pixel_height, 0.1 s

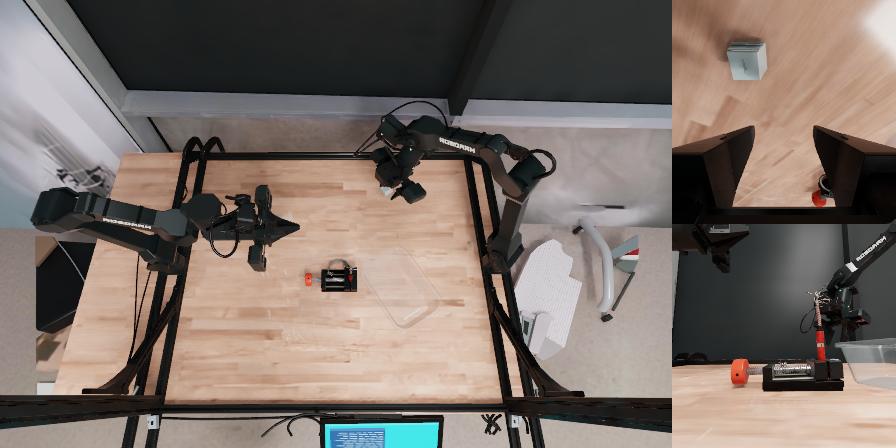R 154 948 544, -28 94 -18, 54 0 -84, 49. Camera 1028, 0 91 42, 100 0 0

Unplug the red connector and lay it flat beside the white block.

R388200087493499510494
